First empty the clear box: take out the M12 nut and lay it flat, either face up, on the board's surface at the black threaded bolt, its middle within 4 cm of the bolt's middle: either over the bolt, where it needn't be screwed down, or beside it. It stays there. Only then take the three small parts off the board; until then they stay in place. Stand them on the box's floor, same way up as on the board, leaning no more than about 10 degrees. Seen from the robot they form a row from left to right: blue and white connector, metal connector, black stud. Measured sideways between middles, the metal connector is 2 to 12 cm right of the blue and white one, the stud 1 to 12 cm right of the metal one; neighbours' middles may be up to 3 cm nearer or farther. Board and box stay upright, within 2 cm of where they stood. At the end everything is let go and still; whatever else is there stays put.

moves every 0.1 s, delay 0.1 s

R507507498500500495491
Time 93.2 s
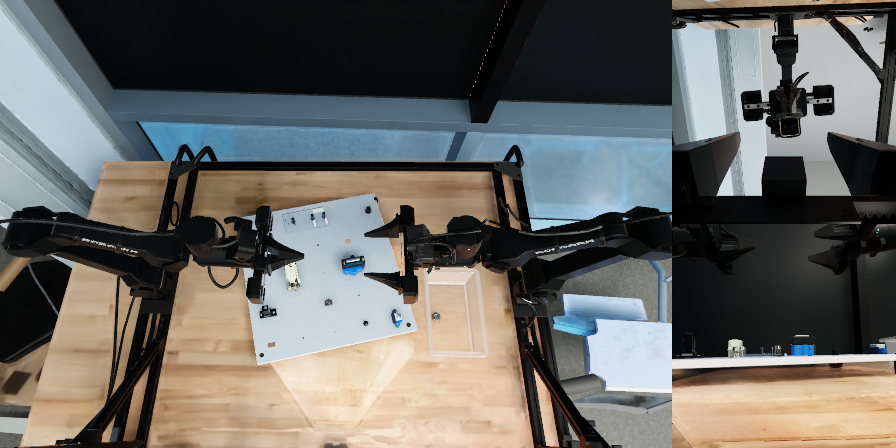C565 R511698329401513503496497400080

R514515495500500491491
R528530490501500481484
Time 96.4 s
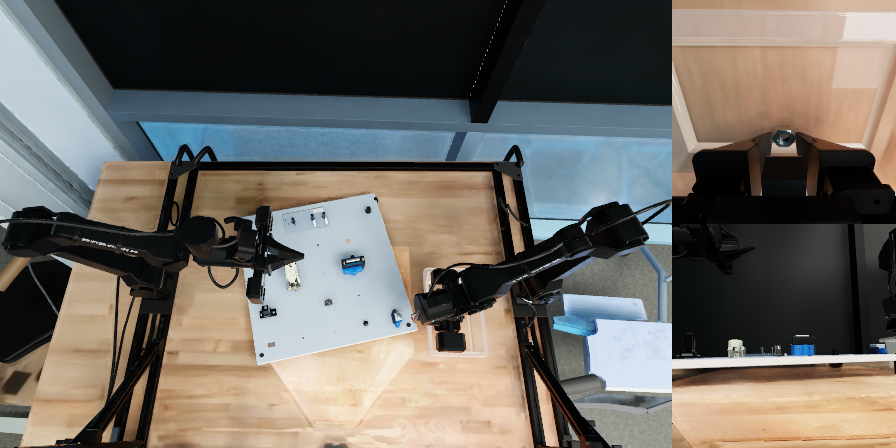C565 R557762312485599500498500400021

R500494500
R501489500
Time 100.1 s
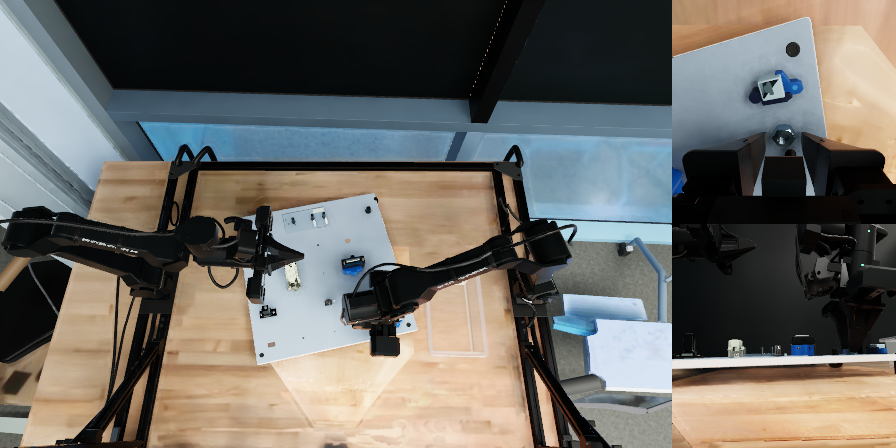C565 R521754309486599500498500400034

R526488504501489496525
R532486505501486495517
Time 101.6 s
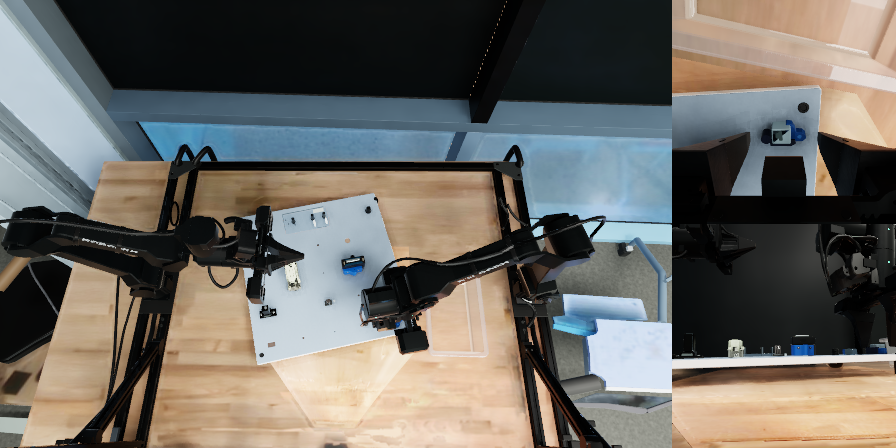C565 R533752310492600499517500402062

R500503500500500500460
R499501500500500500460
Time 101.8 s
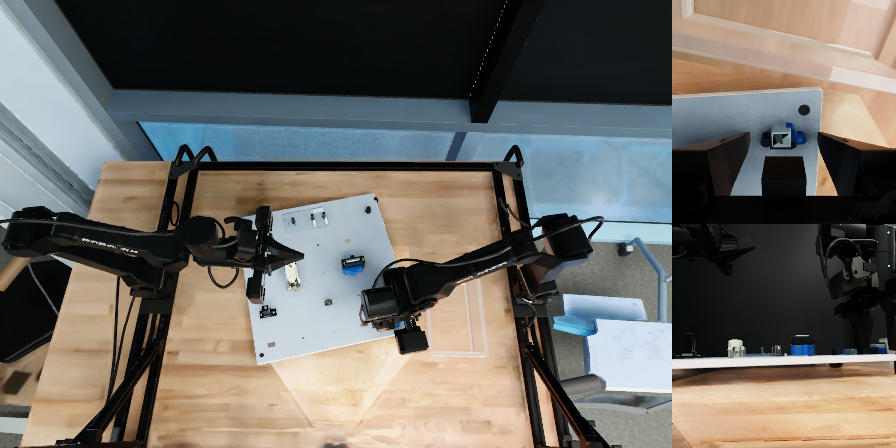C565 R533754310492600499517500401062

R500500500500500500460
R499500500500500500460
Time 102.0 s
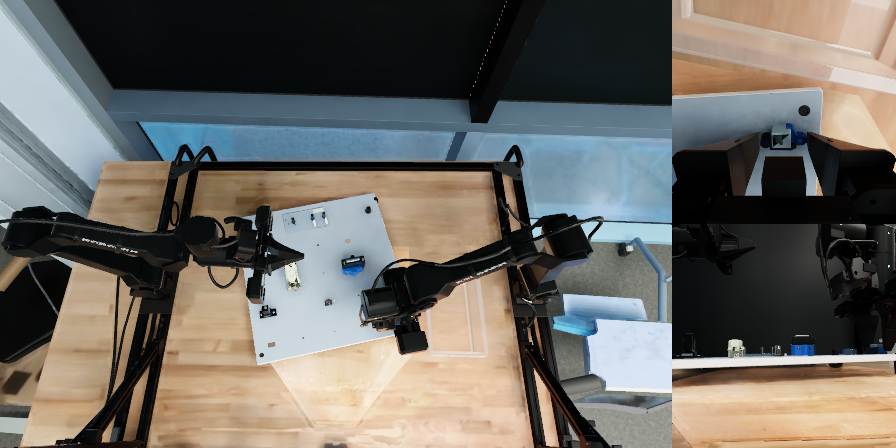C565 R533754310493600499517500401042

R500501500500500500460
R500500500500500500460
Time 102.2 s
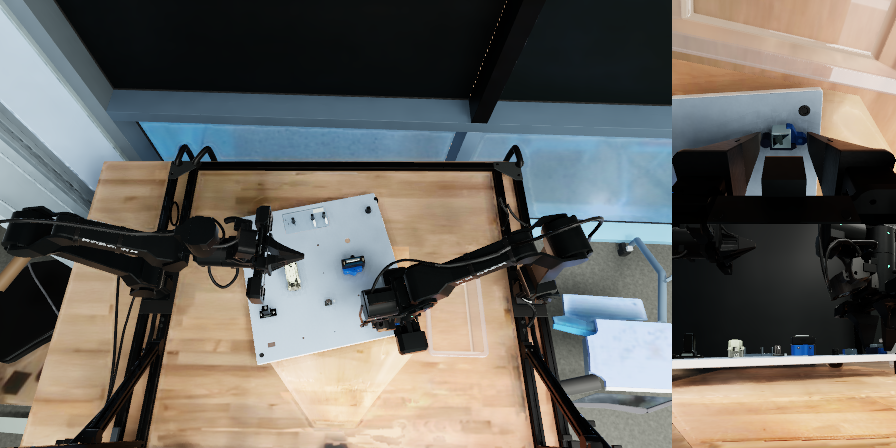C565 R533754310493600499517500401042

R500495500
R500489500
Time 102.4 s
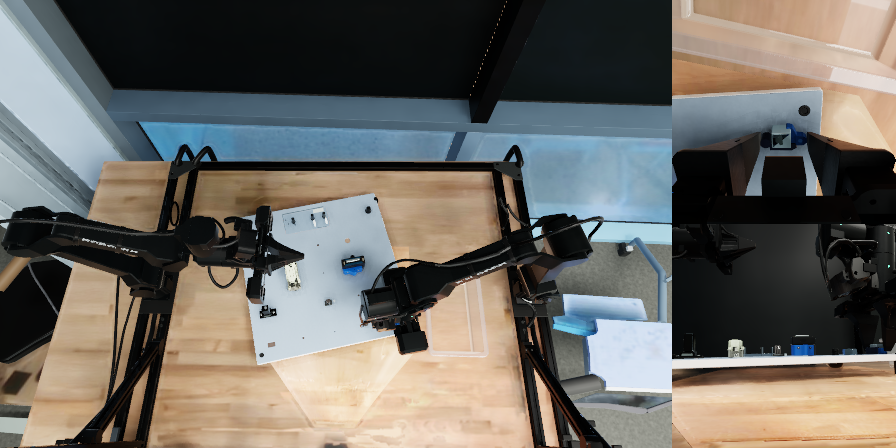C565 R533754310493600499517500401042

R500479500
R501473500
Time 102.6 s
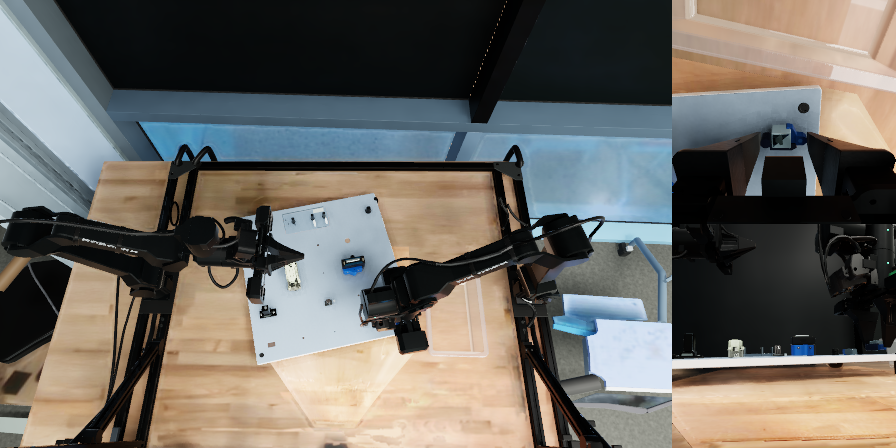C565 R533751310493600499517500401042

R500482500
R500494500
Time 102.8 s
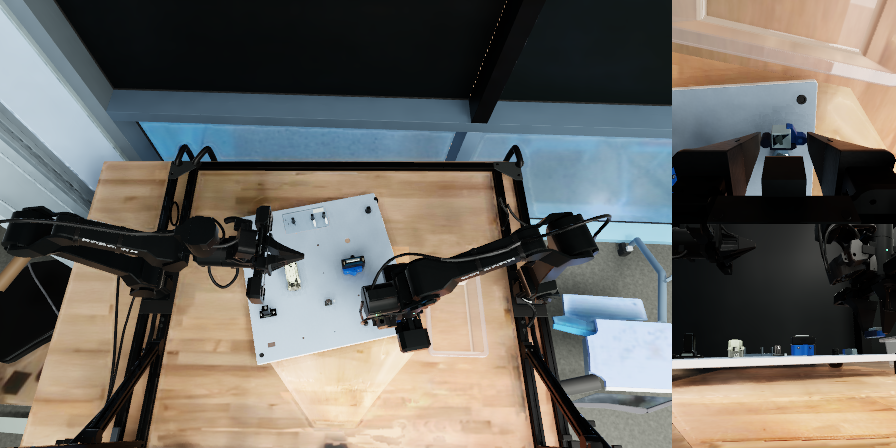C565 R533746310493600499517500401042

hold
hold
